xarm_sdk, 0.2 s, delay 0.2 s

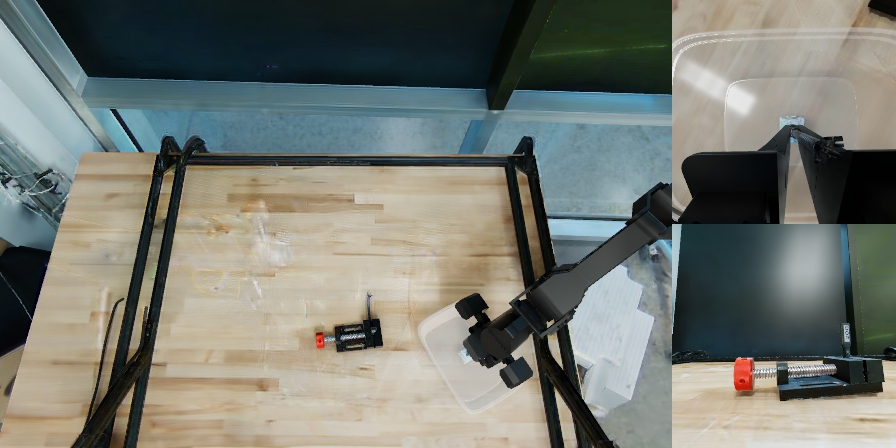R 187 127 51, 34 19 -92, 48 -88 -1, 5. Camera 469 306 1045, 1 -43 -90, -100 -2 0
arm.set_servo_cartesian([186.6, 126.9, 50.8, -179.6, -22.9, 28.7])
arm.set_gripper_position(53)

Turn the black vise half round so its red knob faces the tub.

arm.set_servo_cartesian([185.9, 126.6, 57.6, -179.8, -22.7, 28.8])
arm.set_gripper_position(436)
